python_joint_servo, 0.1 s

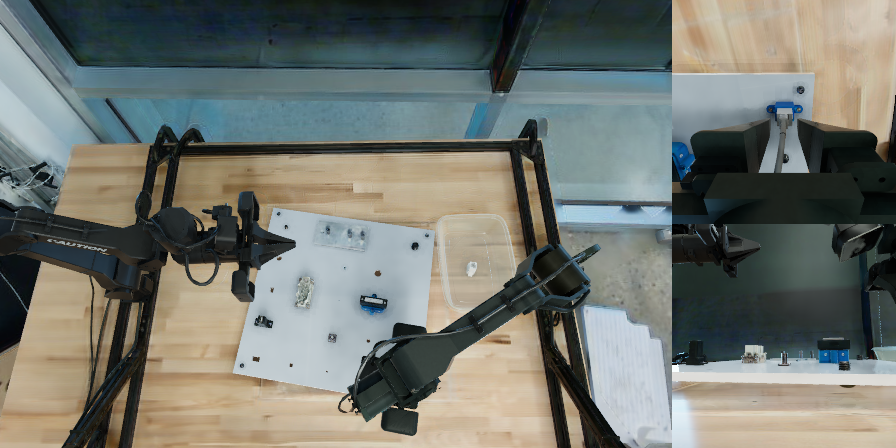R joints 31 119 97 -68 0 40, 341 204 77, 0 0 -100, 17 99 0, 27. Camera 438 296 1039, 3 -40 -91, -100 -1 -3
arm.servo_j([0.538, 2.080, 1.698, -1.189, 0.004, 0.705])
arm.gripper.move(0.027)

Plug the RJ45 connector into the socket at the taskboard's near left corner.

arm.servo_j([0.540, 2.072, 1.784, -1.283, 0.004, 0.707])
arm.gripper.move(0.032)
